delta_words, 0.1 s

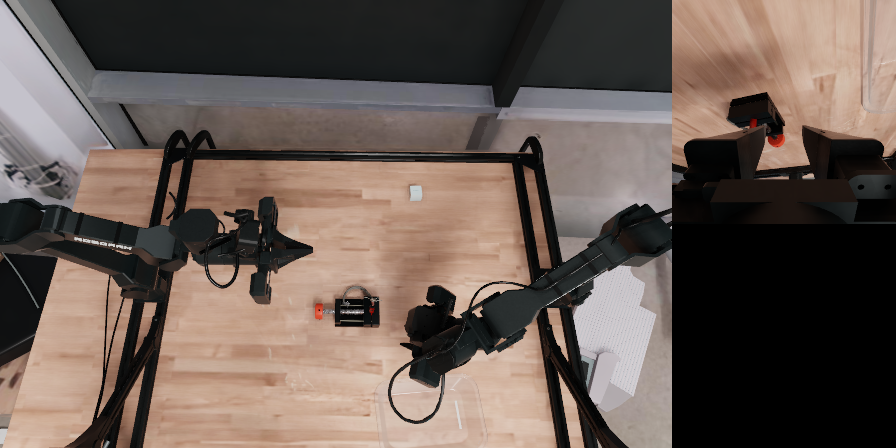R 145 960 201, -59 80 15, -29 -4 -95, 35. Camera 1057, 0 90 43, 100 0 0

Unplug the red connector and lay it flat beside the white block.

R left 15 down 1 away 27 tipaway 6 cw 7 tipleft 12 open 1
